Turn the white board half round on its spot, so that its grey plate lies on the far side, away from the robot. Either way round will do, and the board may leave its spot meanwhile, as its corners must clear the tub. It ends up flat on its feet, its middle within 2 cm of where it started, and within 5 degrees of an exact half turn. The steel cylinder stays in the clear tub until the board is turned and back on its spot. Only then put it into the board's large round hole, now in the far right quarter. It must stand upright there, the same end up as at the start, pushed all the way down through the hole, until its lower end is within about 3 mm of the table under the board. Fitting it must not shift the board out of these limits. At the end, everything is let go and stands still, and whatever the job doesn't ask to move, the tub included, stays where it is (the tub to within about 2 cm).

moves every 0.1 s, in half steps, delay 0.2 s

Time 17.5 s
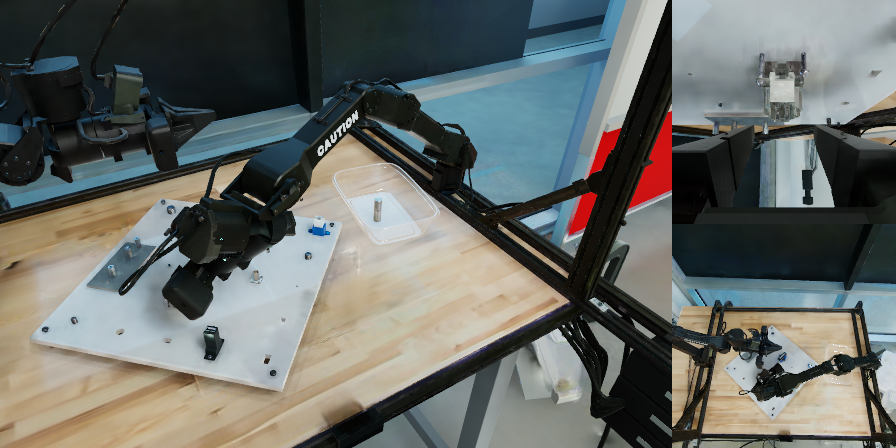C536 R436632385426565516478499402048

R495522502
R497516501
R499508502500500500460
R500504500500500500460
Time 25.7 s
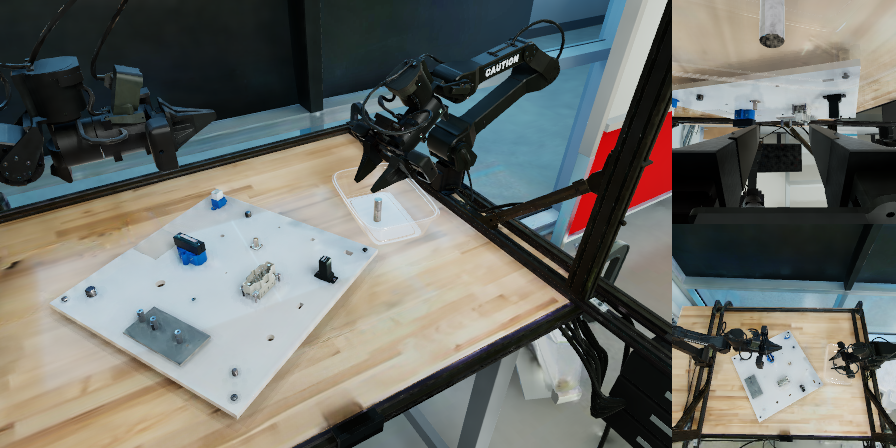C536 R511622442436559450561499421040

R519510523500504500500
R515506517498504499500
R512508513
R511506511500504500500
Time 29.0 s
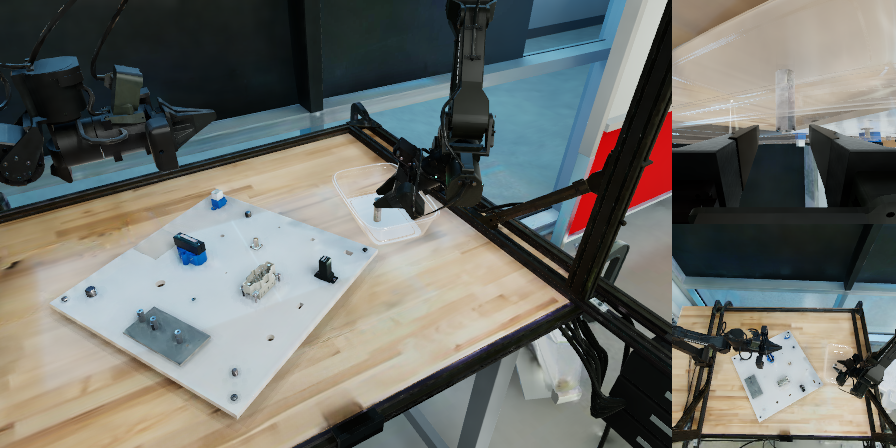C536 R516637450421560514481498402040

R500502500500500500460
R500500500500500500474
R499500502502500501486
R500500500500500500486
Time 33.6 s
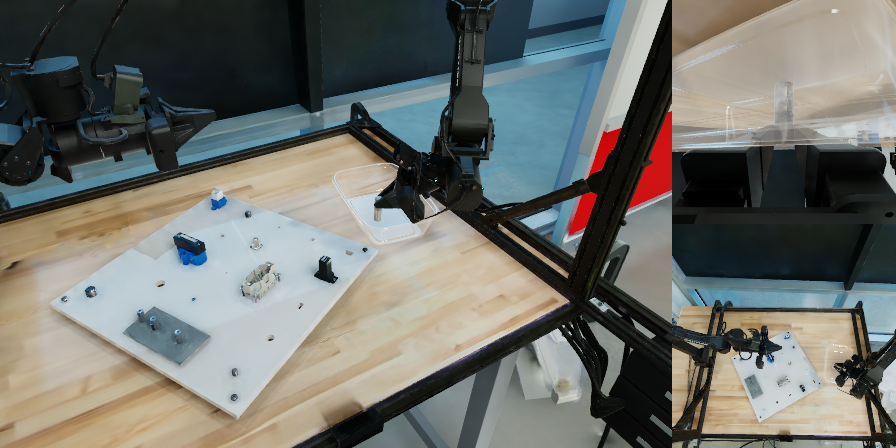C536 R516634450421560514481499402015

R498426499
R499426502
R500454500
R500484500
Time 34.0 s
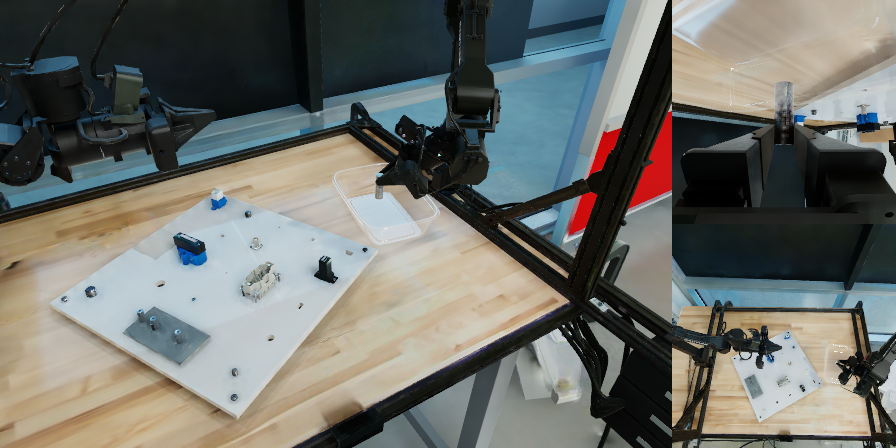C536 R516619450421560514481499402015

hold
hold
hold
hold
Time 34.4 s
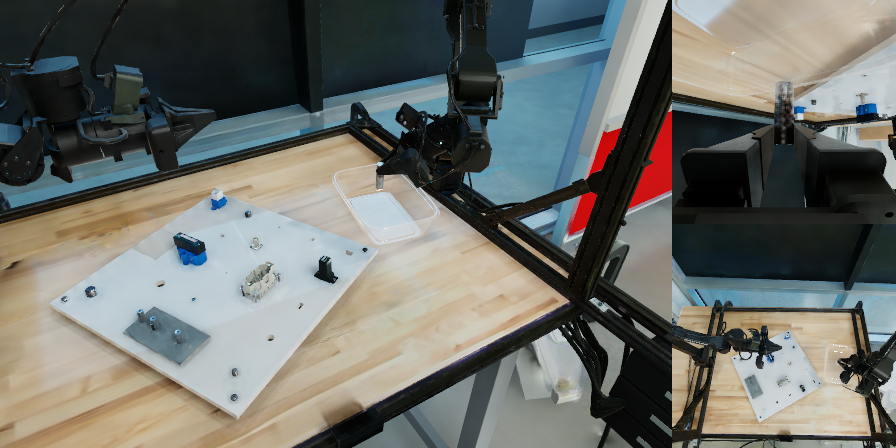C536 R516618450421560514481499402015

hold
R478500485502502501490
R457498472503502503490
R442498462502502505490
R439498459502500505490
R442498462500502506490
R442498462502502507490
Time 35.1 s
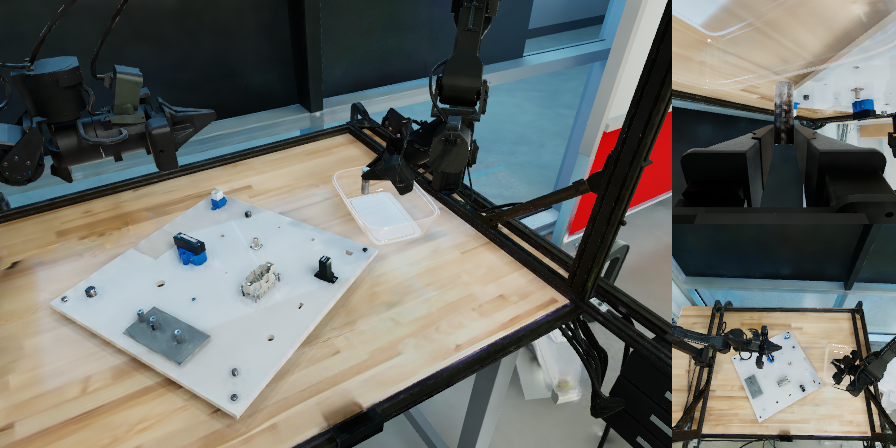C536 R505618442420557516480500402015

R440500461500504504490
R440498461500502504490
R440498461500502506490
R440500461502502505490
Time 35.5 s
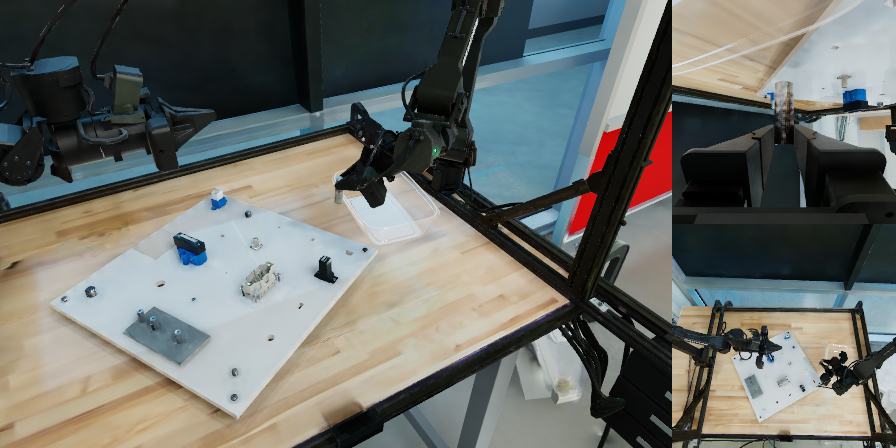C536 R494618436418554518478499402015

R442500462502504505490
R442498462
R440498461500502504490
R441498464500502506490
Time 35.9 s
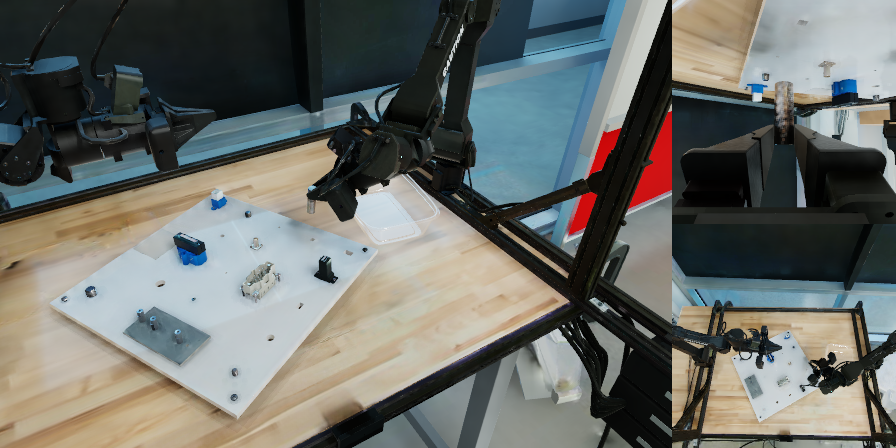C536 R482618428416551520476499403015

R442500462500502506490
R440496461502502505490
R442498462502504505490
R442498462502502505490
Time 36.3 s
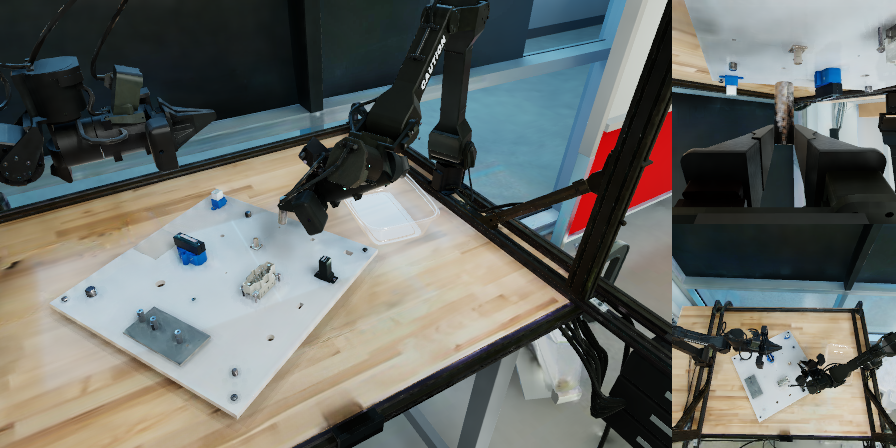C536 R469618419415547522475499403015

R440500461502502505490
R444498463502502505490
R442496462500504504490
R439498459500502504490
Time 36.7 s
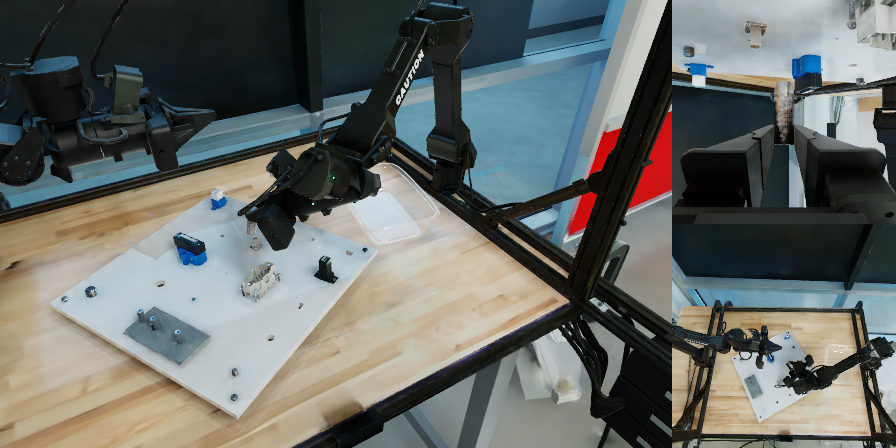C536 R457618411413544524473499404015

R441498464500502504490
R441498464502502505490
R440498461502502507490
R441498464502504507490
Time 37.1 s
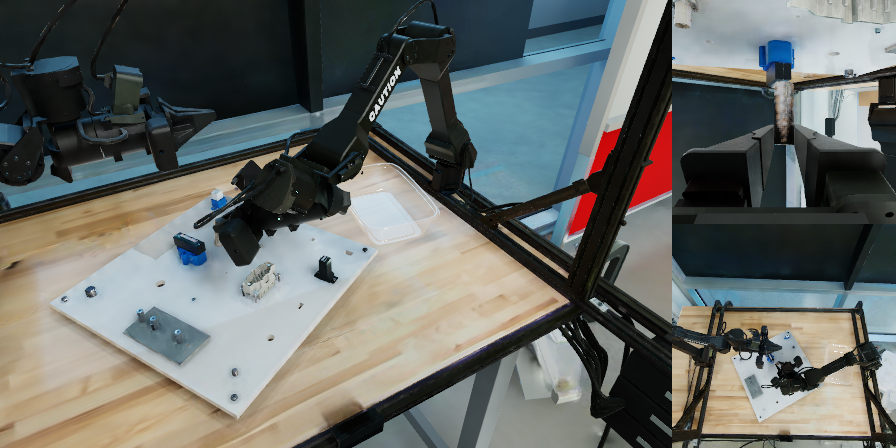C536 R445618404412541525472499404015

R440504466
R441512470500502504490
R444514474
R467508485
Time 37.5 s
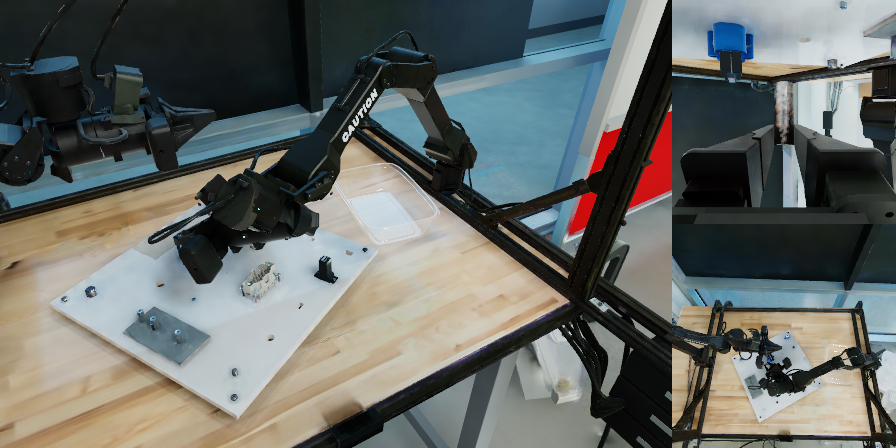C536 R434620397411538527470499405015

R478514496
R482526502
R479526505
R483518504
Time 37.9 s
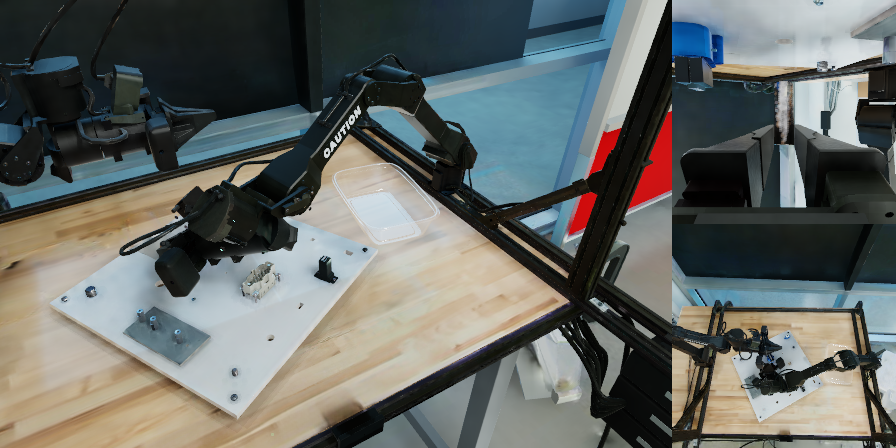C536 R428624396411537527470499405015

R487514501
R491510501499502502490
R491508501
R490508503
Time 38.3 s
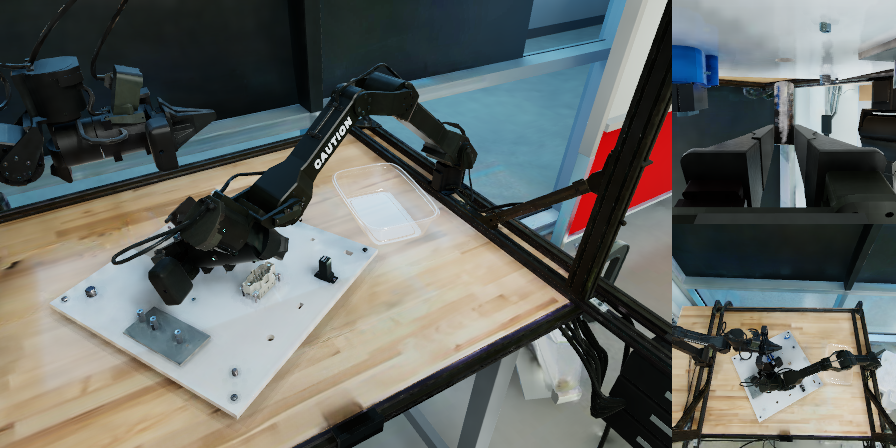C536 R426627397411537528470499405015

R492508503
R494508498
R494510500
R496504500
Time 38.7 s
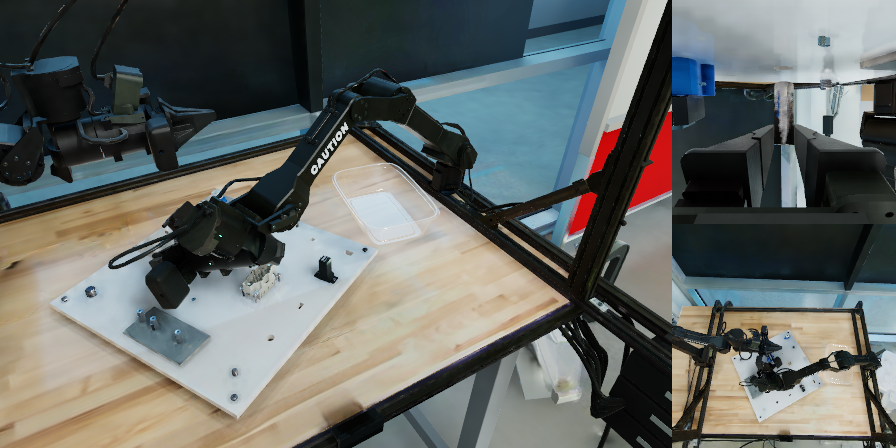C536 R425629397411537528469499405015

hold
hold
hold
R500506500
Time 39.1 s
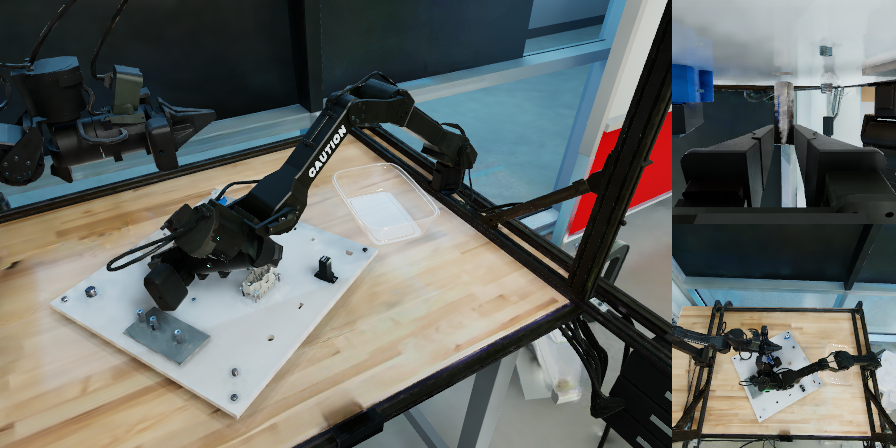C536 R424630397411537528469499405015

R501516503
R503518503
R504518501
R503512499
R504514501
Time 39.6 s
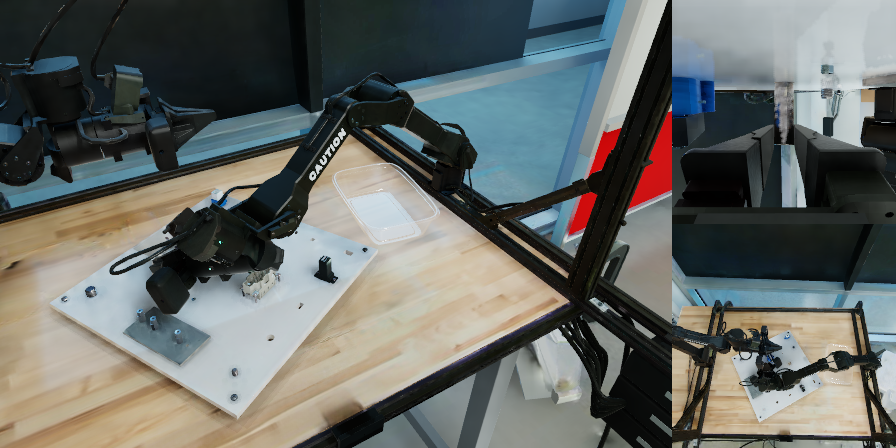C536 R424631397411536528469498405015

R506512500
R508512501
R508510501
R509510499
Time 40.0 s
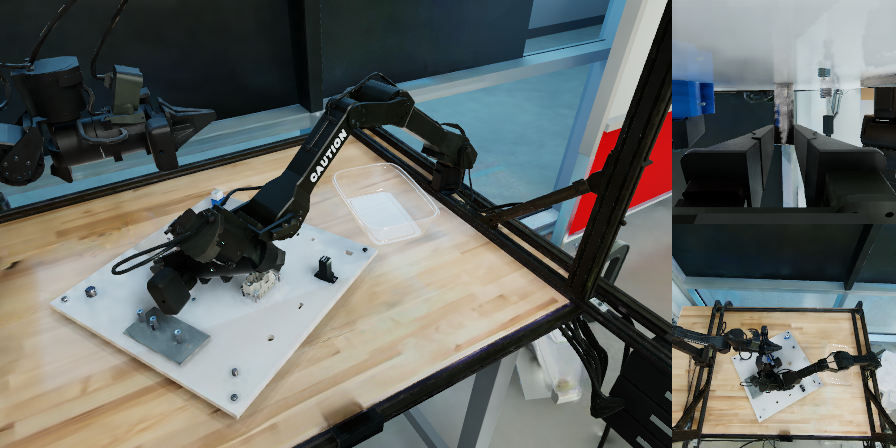C536 R425632397411536528469497405015

R510508497
R510508497
R504506501500500489490
R497506503495498479490
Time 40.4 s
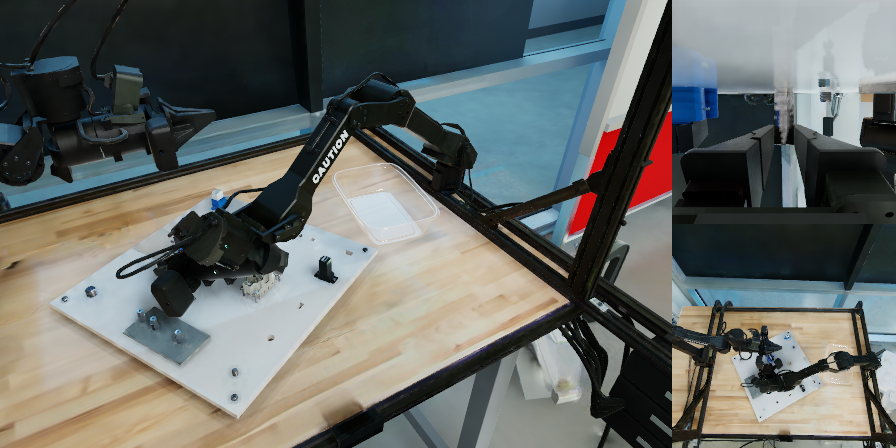C536 R426632397411536528469498405015

R494506504493498474490
R495506502493500474490
R495504502494500476490
R496506500494498476490
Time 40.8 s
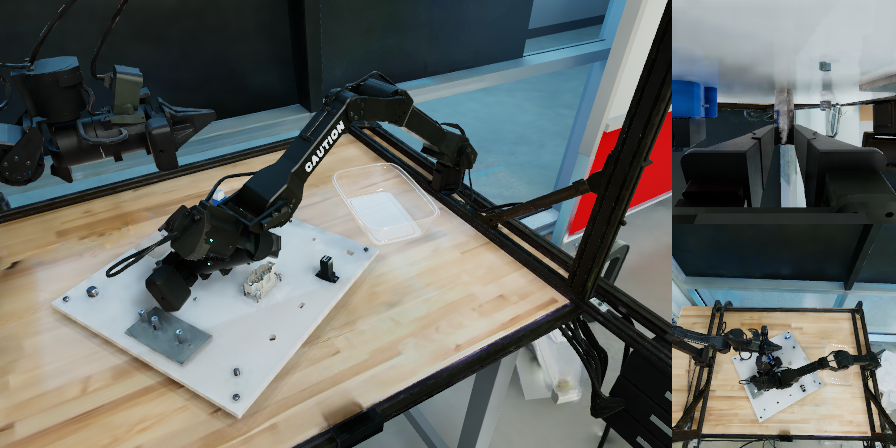C536 R425633397419553525469499405015

R494508504497500486490
R492506503
R493508502
R496512499
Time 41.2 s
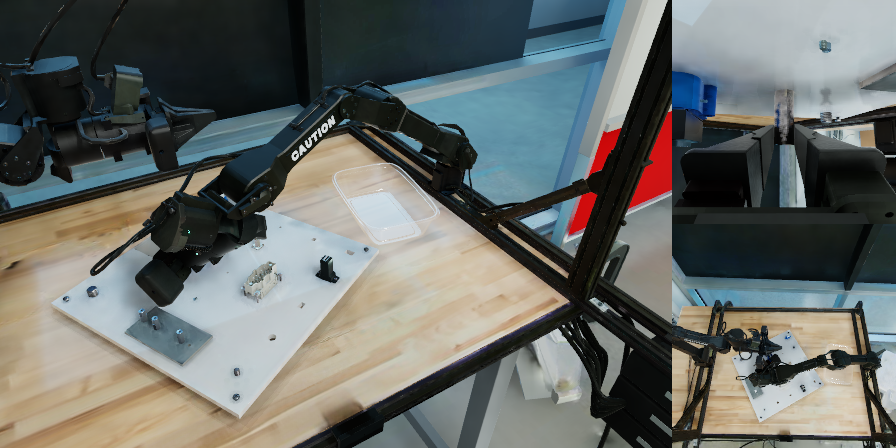C536 R424634397424560524470499405015

R498504499
hold
hold
hold
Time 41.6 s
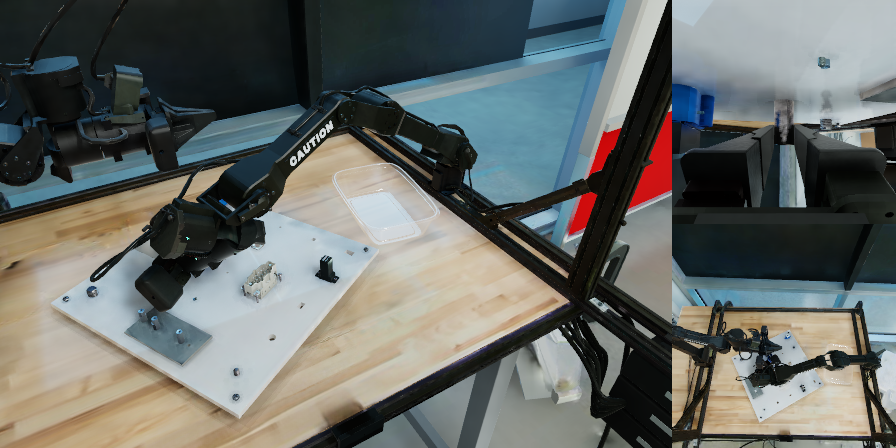C536 R424635397424560524470500405015

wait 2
R497506501
R501512498
R500514500
R501514498
R501510496
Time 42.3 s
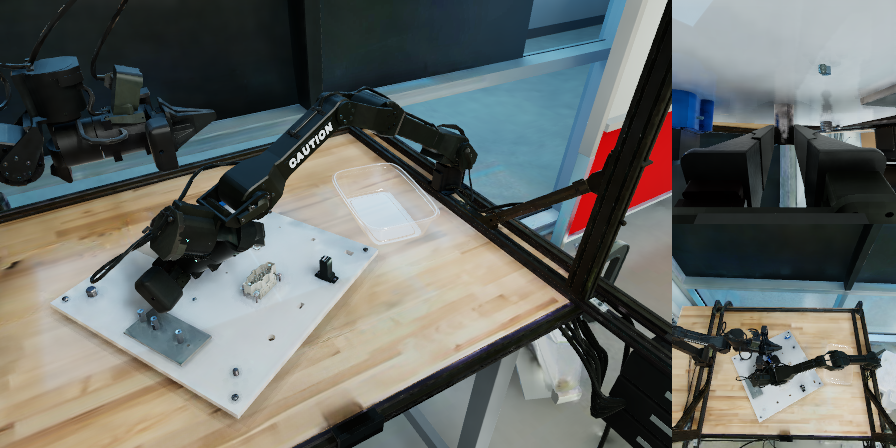C536 R424637397423560524469499405015

R501510498
R501512498
R501510498
R502508501
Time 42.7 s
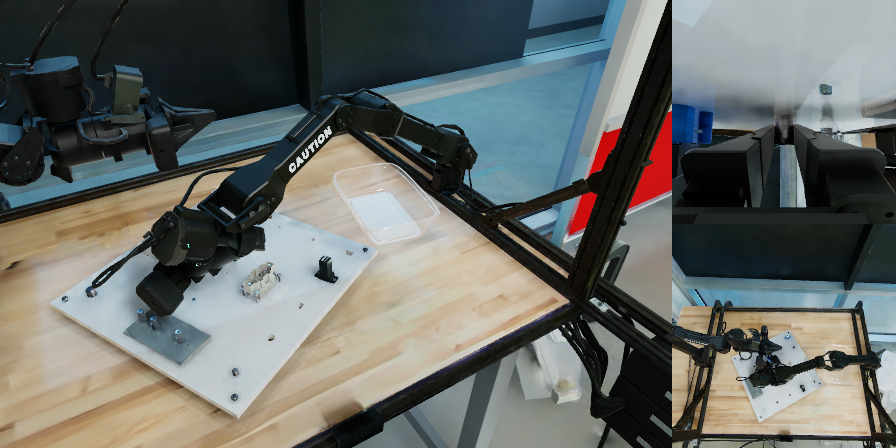C536 R423639397423559524469499405015

R502506501
R502504501
R499506502
R499506502
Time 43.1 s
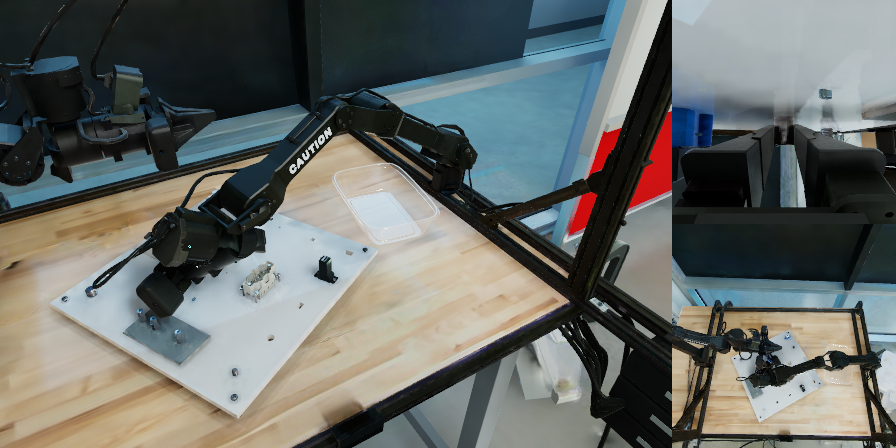C536 R423639397423559524469499405015

R502506501
R502506501
R503506499
R502504501
R502506501
R499504502
R502506501
R501508503
R502504501
R503506499
R502506501
R503506499
R503506499501500498522
R502506501501500498522
R503506499501500498518
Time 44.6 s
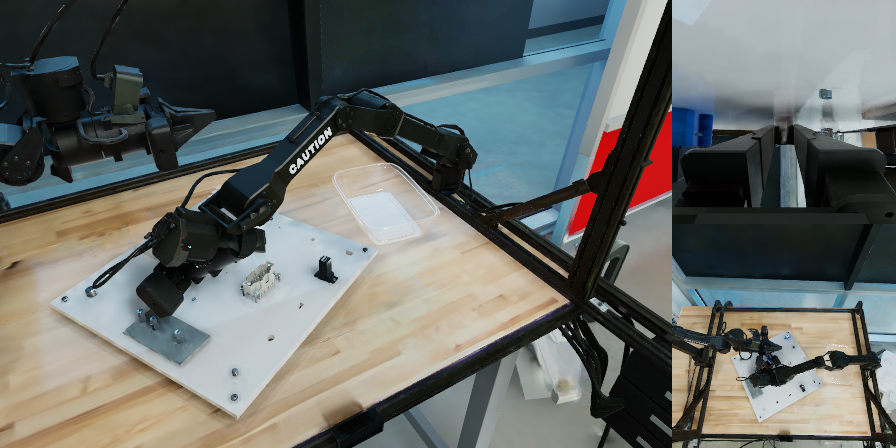C536 R423639398423559524469499405026

R501504498
hold
R501498496
R503500497
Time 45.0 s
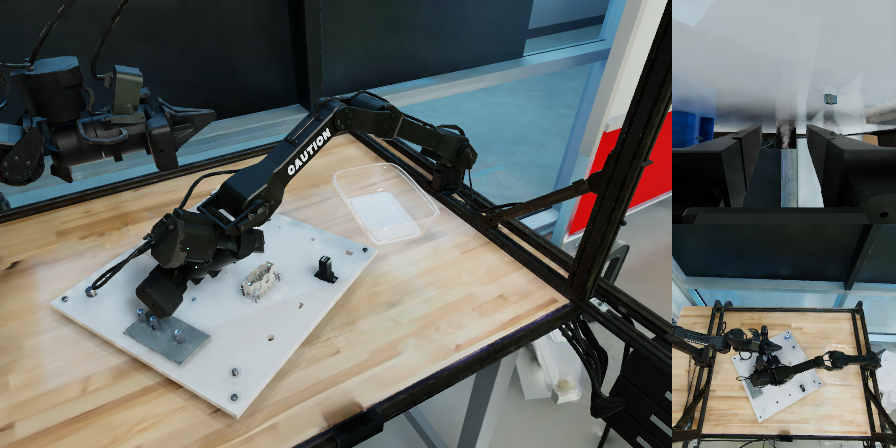C536 R423640398424560525469500405036

R507476498
R514456497
R536434486501498509500
R559432480504498517500
R557452481505500515500
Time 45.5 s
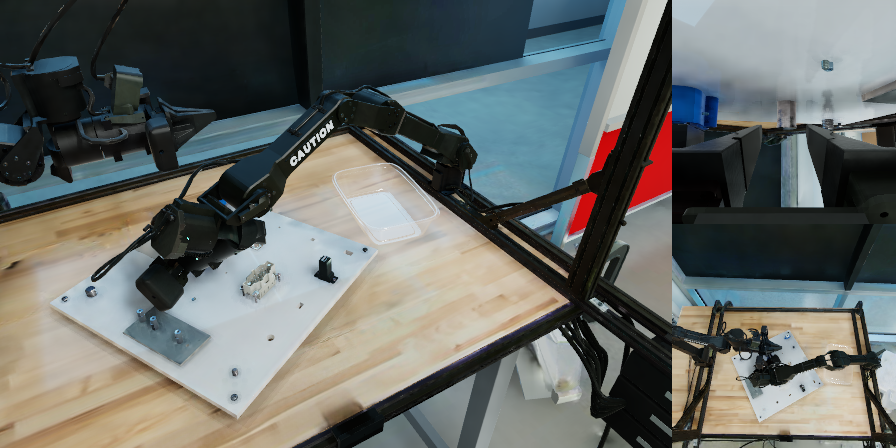C536 R426632397423558525469499405036

R540472486505500510500
R529486492503500508500
R525488491502500507500
R520490493502500505500
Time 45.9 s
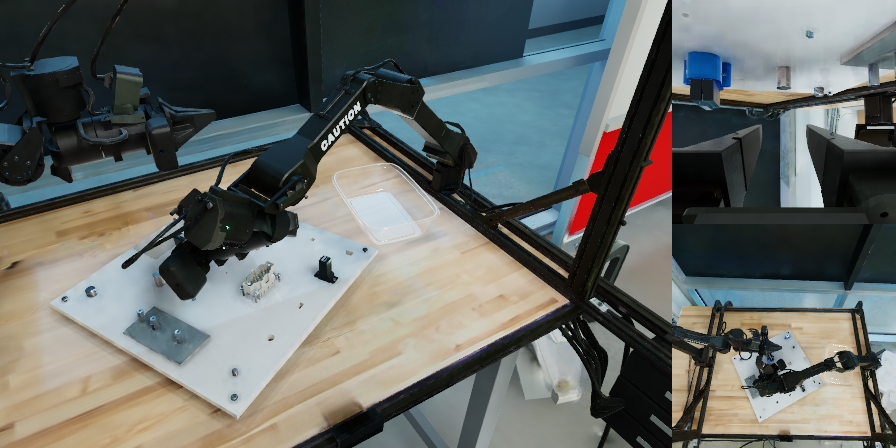C536 R435624394417549526469499405036

R515496495
R515496495503500503500
R512496496
R512496496
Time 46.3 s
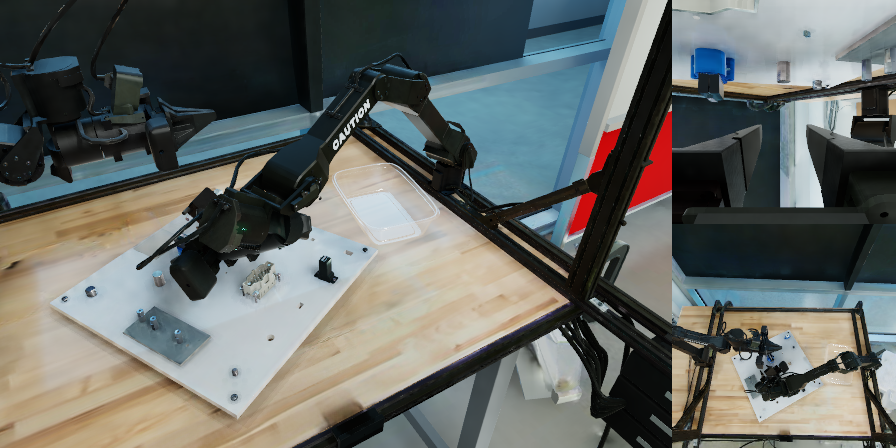C536 R438622393416547527469499405036

R510494495501498503500
R510494497
R505498498
hold
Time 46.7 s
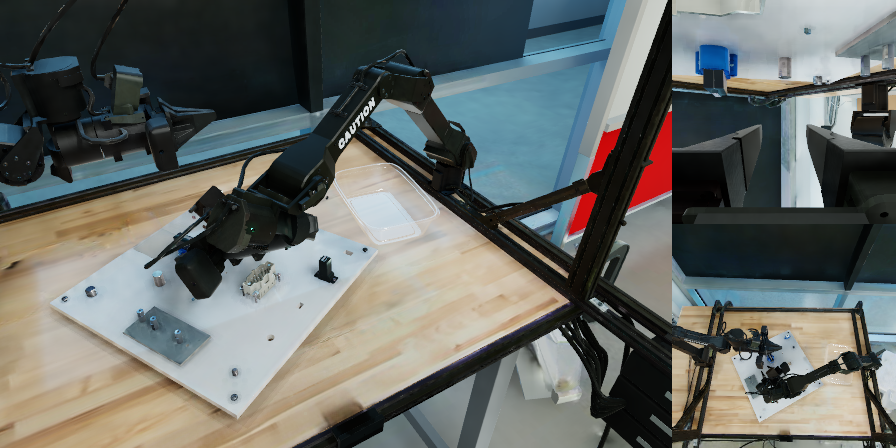C536 R439621392415545527470499405036

hold
hold
hold
hold
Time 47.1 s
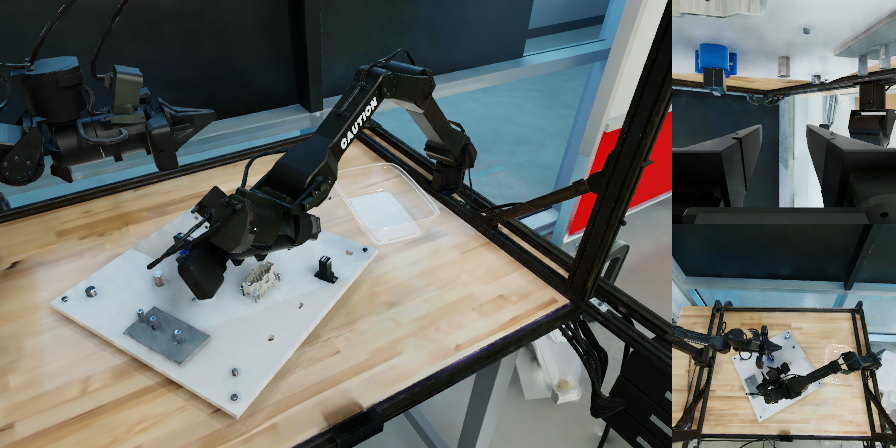C536 R440621392415545527470500405036

hold
hold
hold
hold
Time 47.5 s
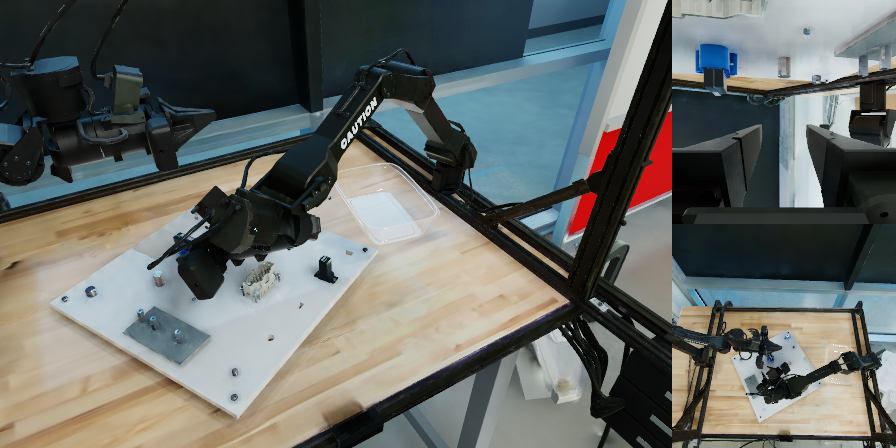C536 R440621392415545527470500405036

hold
hold
hold
hold
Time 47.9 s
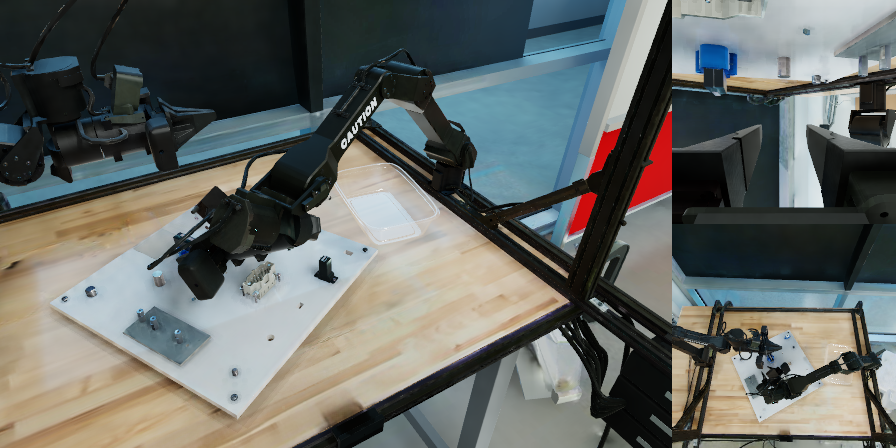C536 R440621392415545527470500405036

done
